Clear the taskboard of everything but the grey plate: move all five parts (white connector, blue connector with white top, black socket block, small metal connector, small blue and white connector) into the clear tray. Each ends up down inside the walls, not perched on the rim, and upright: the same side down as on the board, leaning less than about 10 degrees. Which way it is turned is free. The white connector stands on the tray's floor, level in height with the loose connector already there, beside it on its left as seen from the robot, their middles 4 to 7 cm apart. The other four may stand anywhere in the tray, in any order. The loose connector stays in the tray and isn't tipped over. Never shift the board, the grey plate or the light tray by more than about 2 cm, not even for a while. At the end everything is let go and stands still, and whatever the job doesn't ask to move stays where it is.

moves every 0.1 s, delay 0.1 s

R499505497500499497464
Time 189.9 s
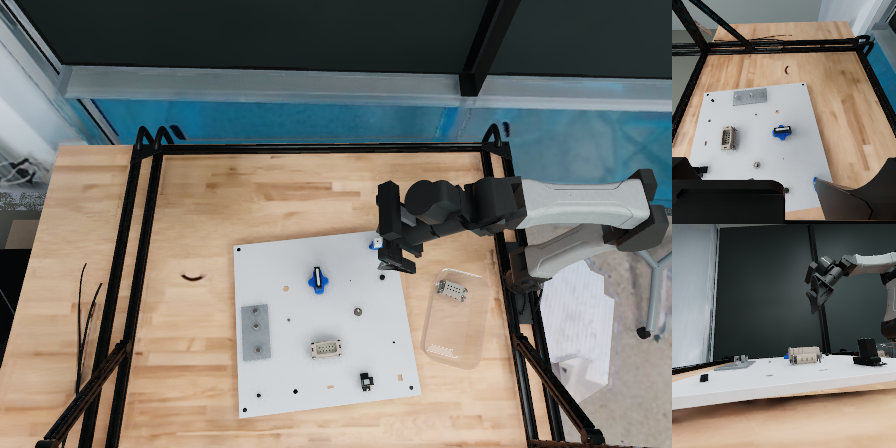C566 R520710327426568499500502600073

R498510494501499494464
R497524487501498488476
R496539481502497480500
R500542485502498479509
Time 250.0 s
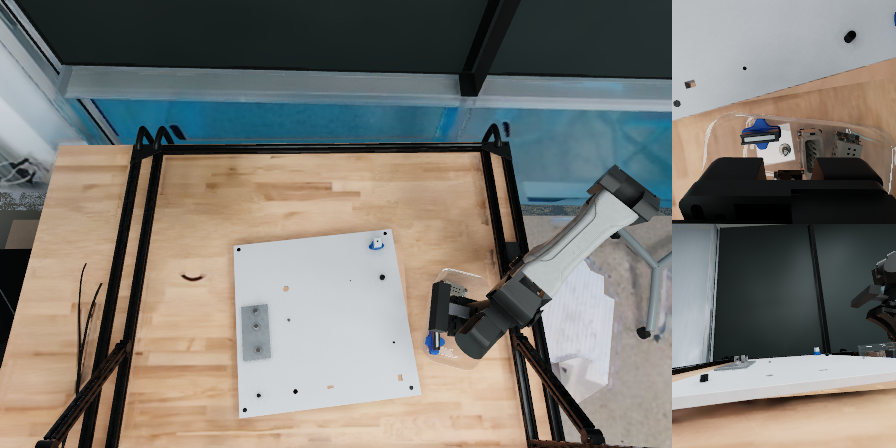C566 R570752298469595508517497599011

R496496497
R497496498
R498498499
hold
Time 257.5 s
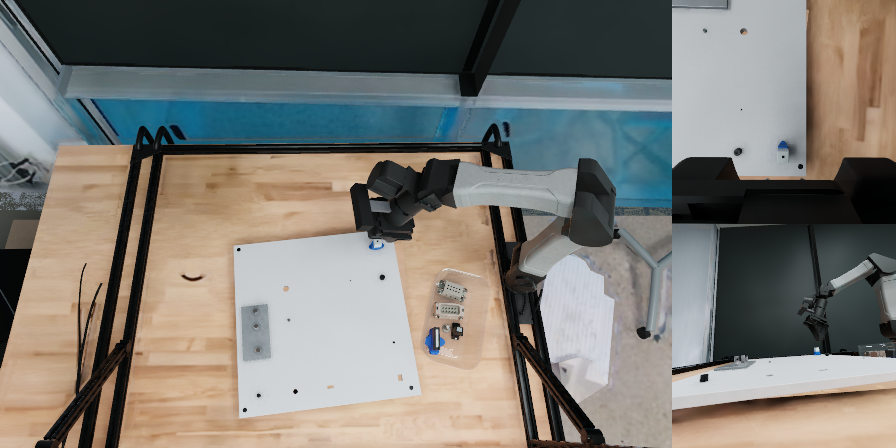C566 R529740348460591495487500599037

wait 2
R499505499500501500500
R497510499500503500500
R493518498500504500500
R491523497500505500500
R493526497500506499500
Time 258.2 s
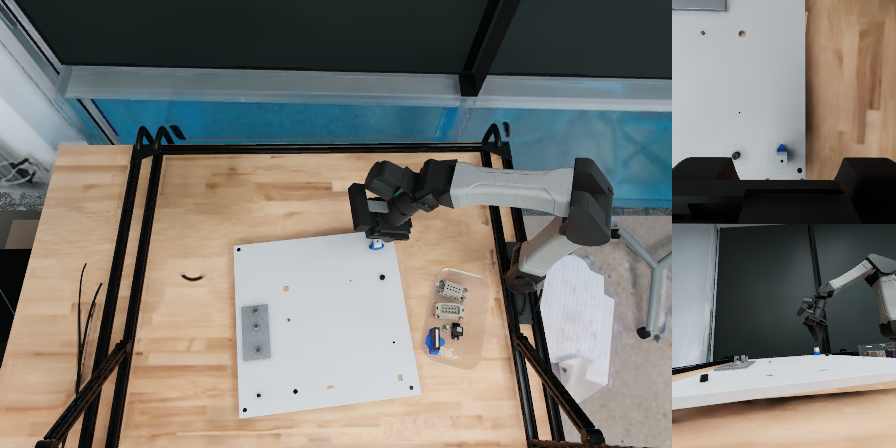C566 R526742349459591495488500599037

R497524496500506499500
R498520497500505499500
R498518499501504499500
R499518499501504499500
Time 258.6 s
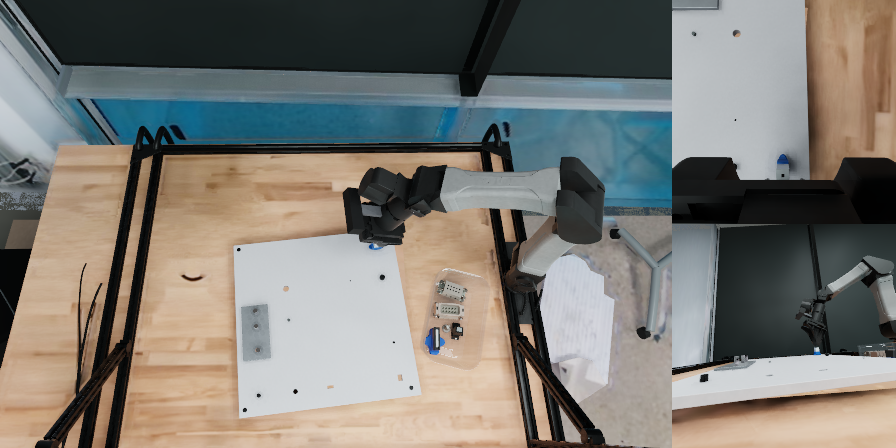C566 R524747348458591495489501599037

R500518498501504499500
R502518498501504498500
R502515498501503498500
R503515499501503498500
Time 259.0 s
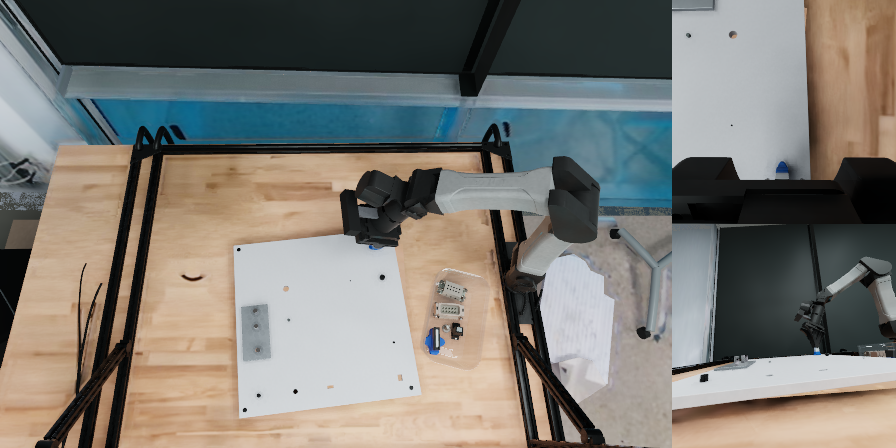C566 R523749348458591495490501599037

R504515499501503498500
R505514498501503498500
R506513498501503497500
R506511498501503497500
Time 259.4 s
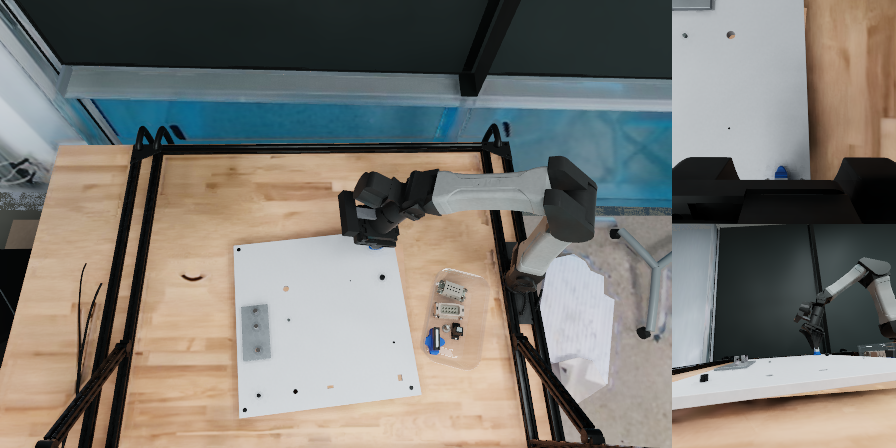C566 R522750348457590495490501599037

R506510498501503497500
R506509499501503498500
R506509499501503498500
R506508499501503498500
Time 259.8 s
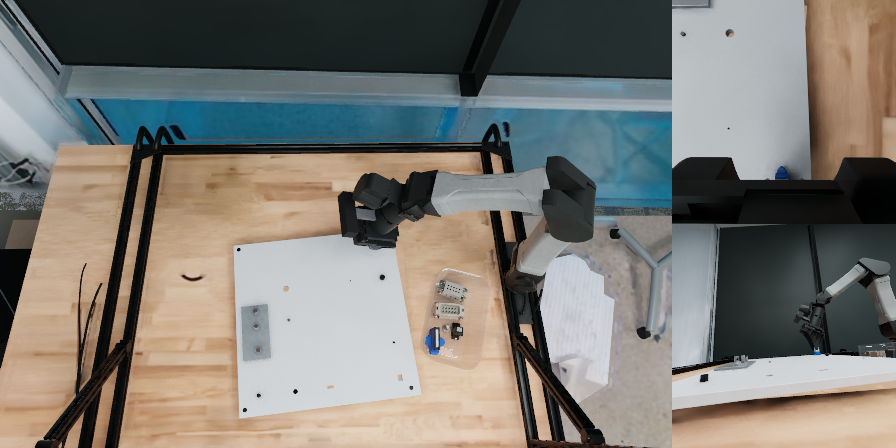C566 R523752348458591495491501600037

R504505499
R501502500
hold
hold
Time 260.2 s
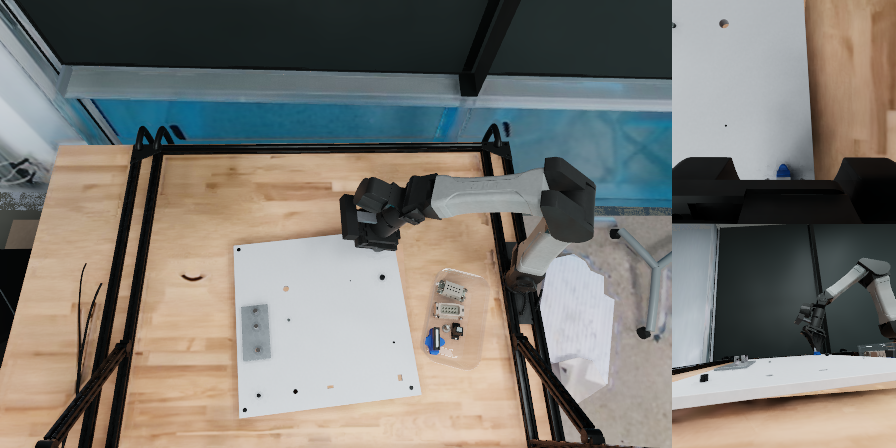C566 R523753347459591497493500600037

hold
hold
R501499500500499500472
R501499500500499500472
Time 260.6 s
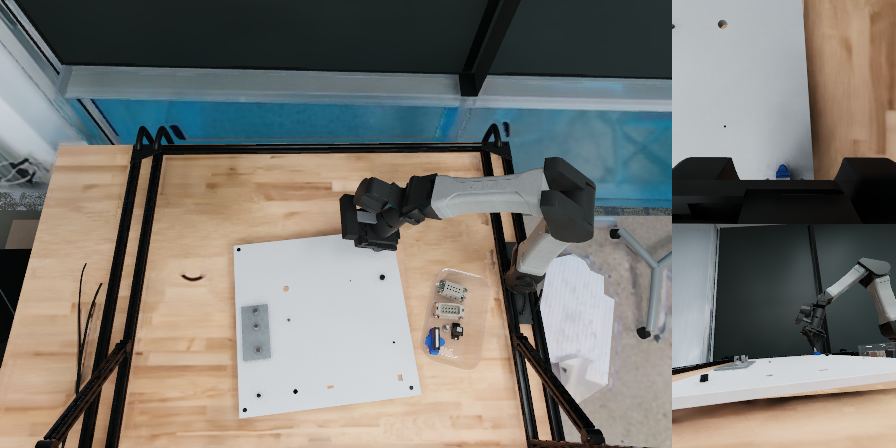C566 R523753348459591497493500600024

R501499500500499500484
R501499500500499500495
R501499500500500500495
R501499500500499500495
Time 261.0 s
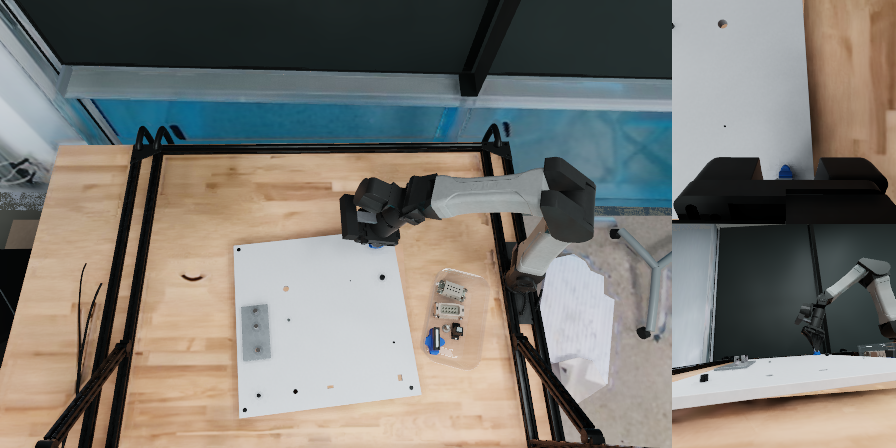C566 R524753348459591497493500600014

R501494499
R502489498
R507476490500500500490
R512462483
R518455474501501500490
R521455470501503501490
R524461470501504501490
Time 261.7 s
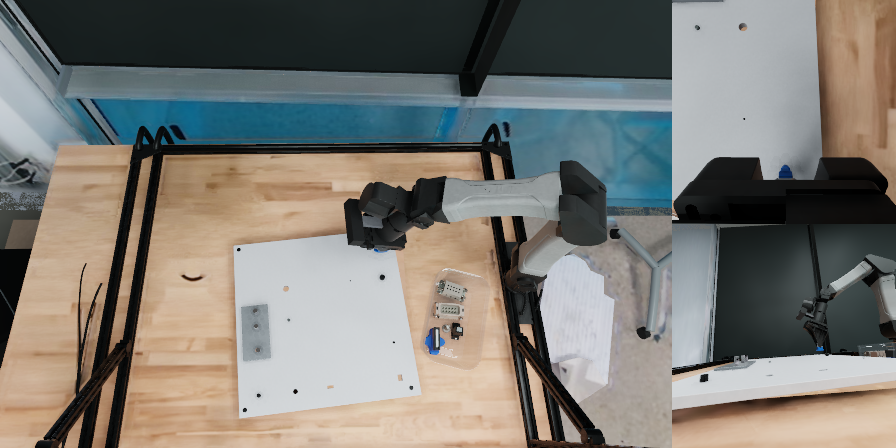C566 R527745340458591497490499600014

R529474469500505499490
R533485468500506497490
R537493466500507496490
R532499476500507495490
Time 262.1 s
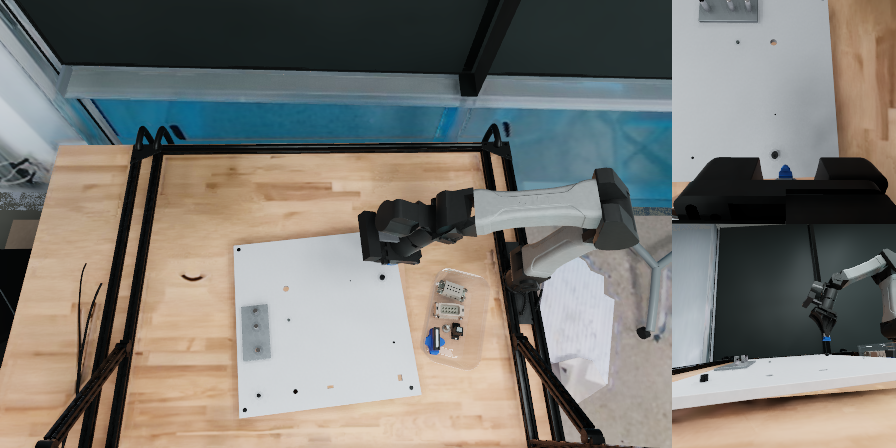C566 R533738329456590497490498599014

R531499478500507496490
R530498476500507497490
R534497471500507498490
R529497476500506498490
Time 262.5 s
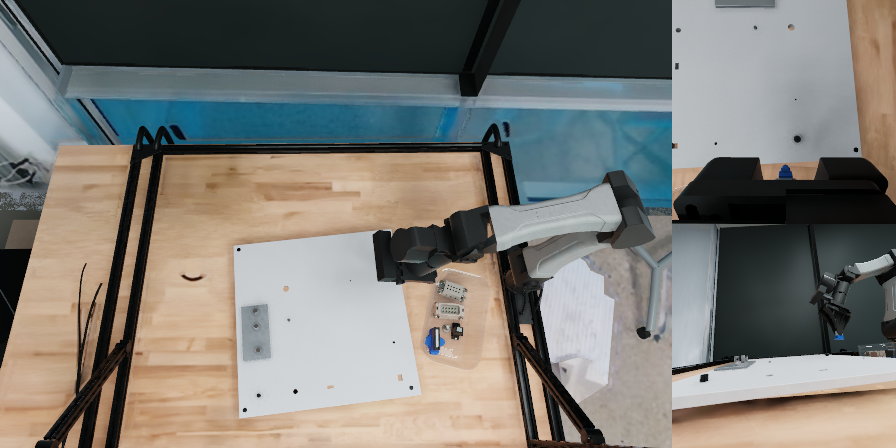C566 R540738319457590498491498600014

R529498478500508498490
R529499477501508498490
R533499472501508498490
R528498479501507499490
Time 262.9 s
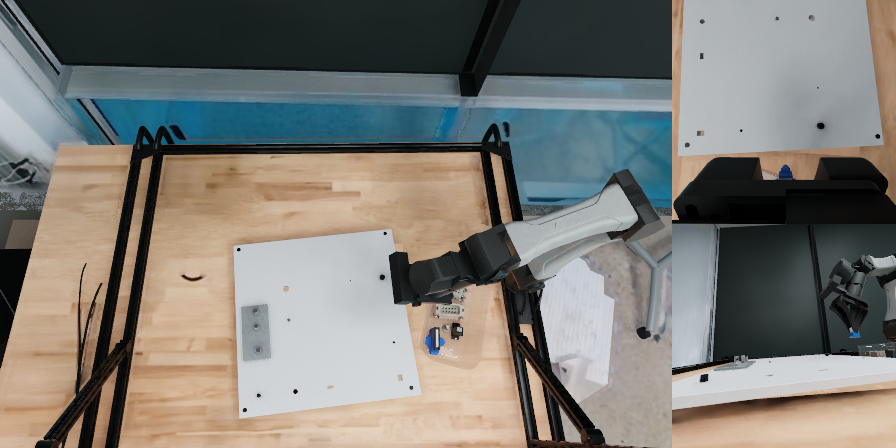C566 R547738308457590498492498600014

R527498481501508499490
R528499480501509499490
R531499474501508499490
R525499483501508499490
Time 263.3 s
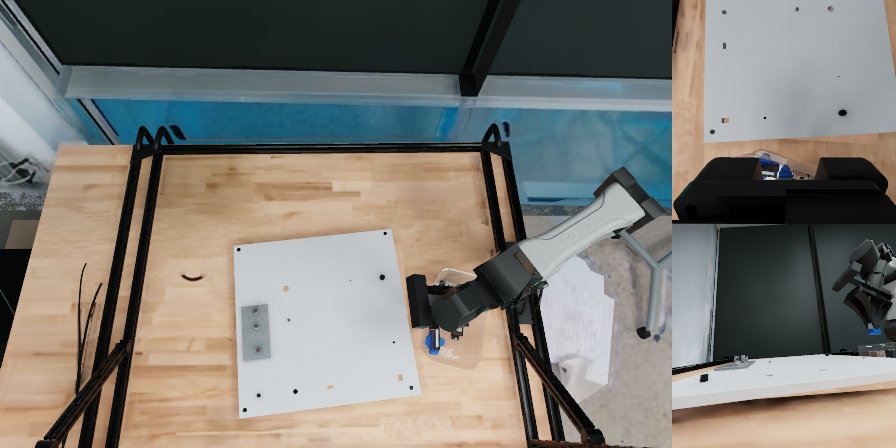C566 R554738298456590498493498600014

R524501485501509499490
R524504483501509500490
R521505485501507499490
R518513489501506498490
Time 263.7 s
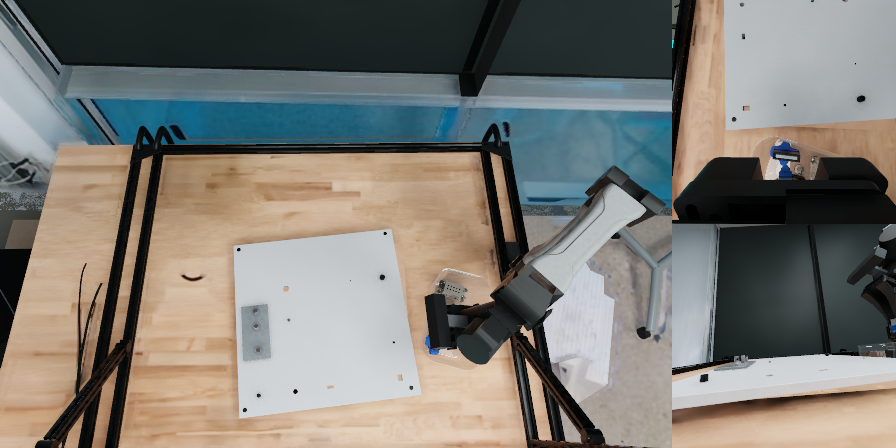C566 R561738289455589497493500600014

R513521495503507498490
R509528499503506498490
R504530497501504500490
R497528497499504502490
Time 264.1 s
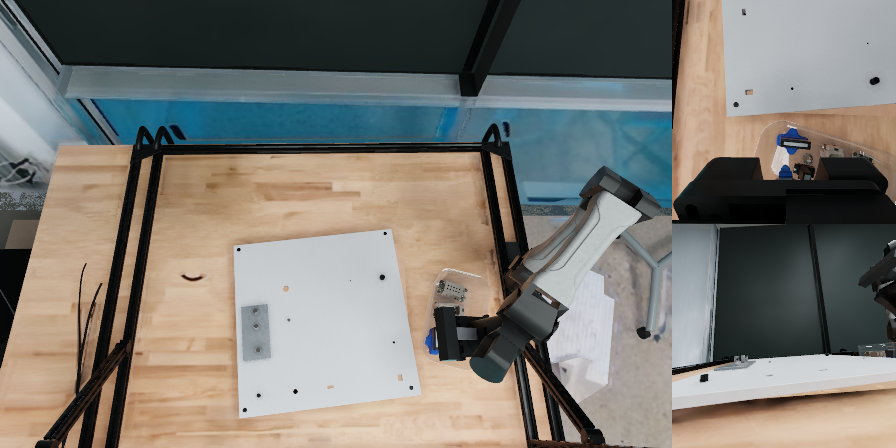C566 R566746289459591503497496600014

R494523494498503503490
R492515492497503503490
R492511492497502503490
R493510493497502503490
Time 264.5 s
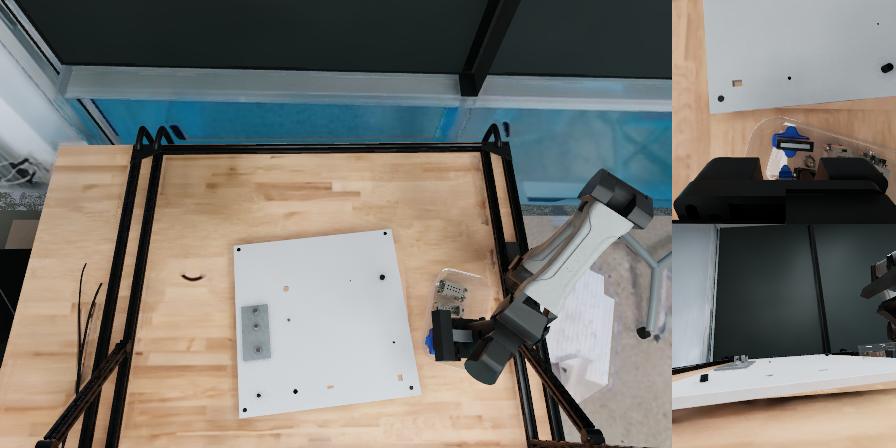C566 R565753289458591504499495600014

R495511495498502502490
R496509496
R497508496
R498507496498501500490
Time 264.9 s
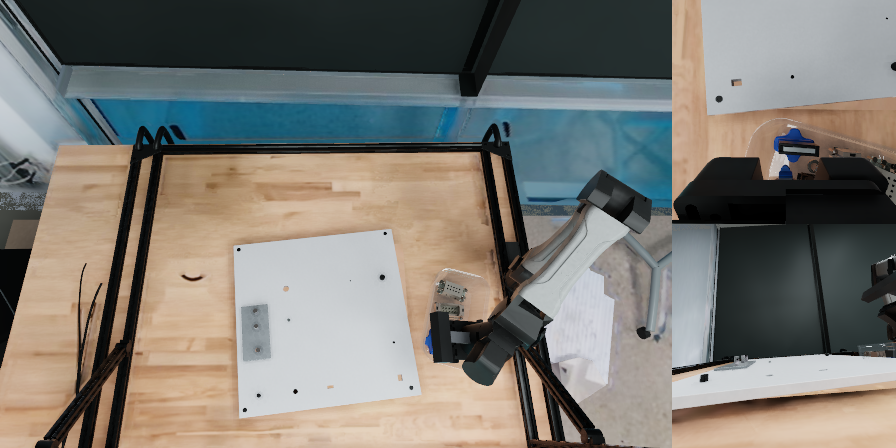C566 R565756289458591503499496600014

R499509497497501499490
R500509497497501499490
R500506496
R500503495
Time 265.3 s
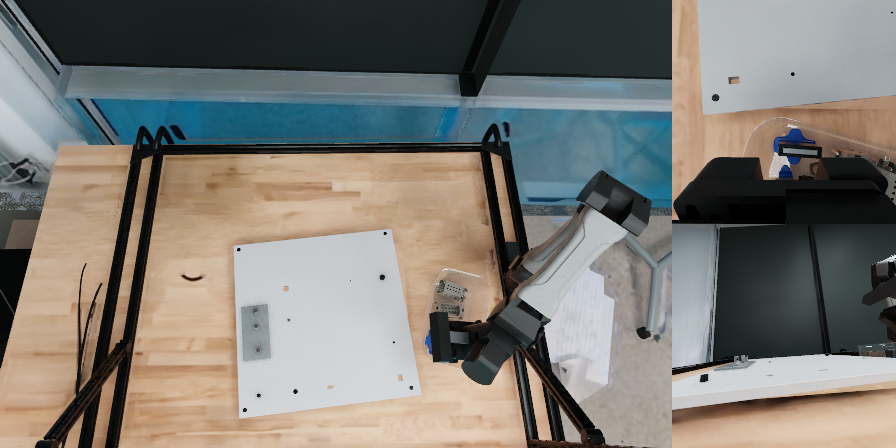C566 R565758289458591503499496600014

R499501495
R500501495
R500501496
R500501496
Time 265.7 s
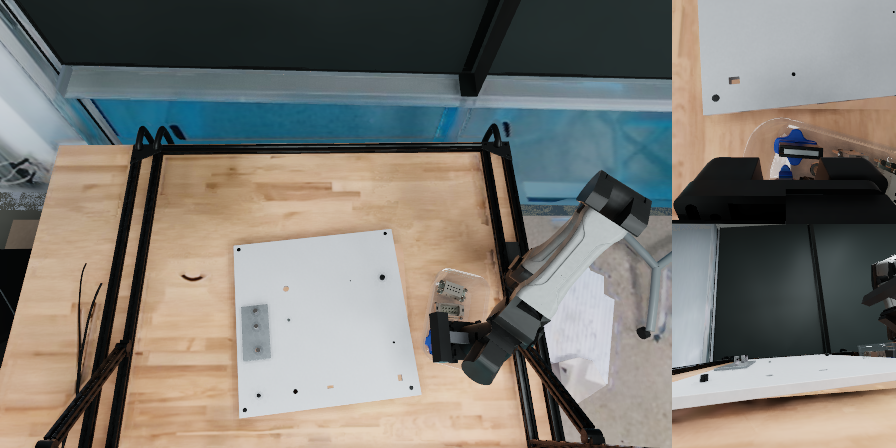C566 R565758289457590502499497600014

R500501497
R500501498
hold
hold
